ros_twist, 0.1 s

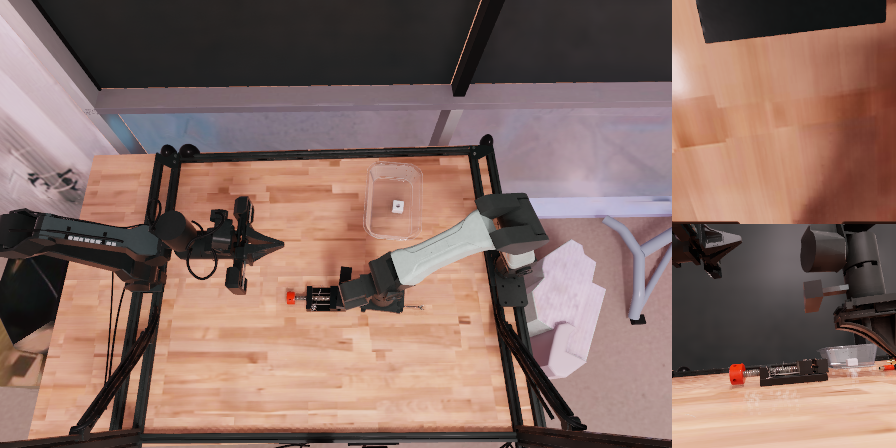R 281 90 28, -3 -1 -100, -14 -99 1, 9. Camera 439 315 1065, -1 -39 -92, -100 2 0

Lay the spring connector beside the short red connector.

twist: {linear: {x: 0.006, y: -0.005, z: -0.023}, angular: {x: 0.01, y: -0.01, z: -0.05}}
gripper: {position: 0.000}
